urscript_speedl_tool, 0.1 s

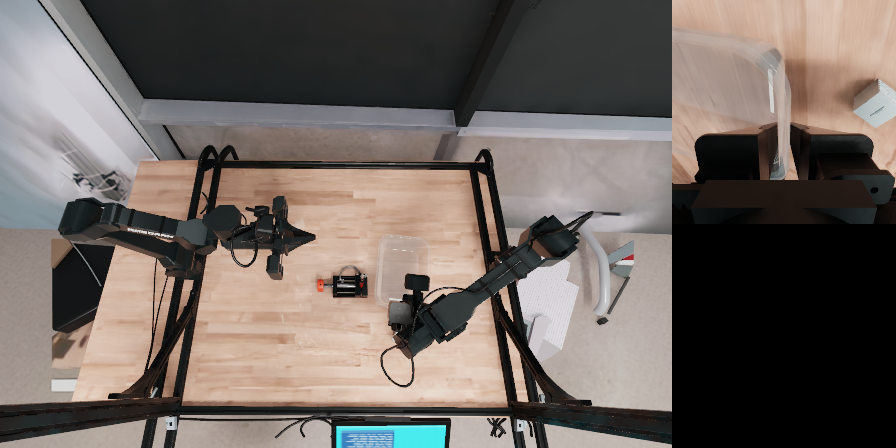R 182 977 202, -31 88 35, -11 33 -94, 9. Camera 1042, 0 91 42, 100 -1 0

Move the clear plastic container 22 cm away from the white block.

speedl(in_tool([0.009, -0.005, 0.001, 0.00, 0.00, 0.00]), a=5)
rq_move(255)
